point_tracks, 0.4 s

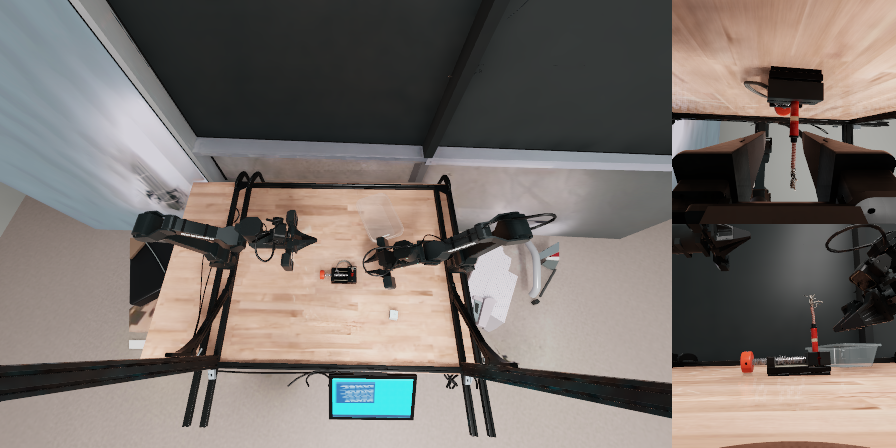R 119 161 1002, -86 27 43, 9 91 -40, 32. Camera 1058, -1 -42 -91
0: (398.5, 260.0, 0.950)
1: (366.8, 260.2, 1.012)
2: (368.8, 273.8, 0.991)

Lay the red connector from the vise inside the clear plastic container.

0: (396.9, 262.9, 0.956)
1: (364.7, 263.0, 1.011)
2: (366.7, 276.6, 0.989)
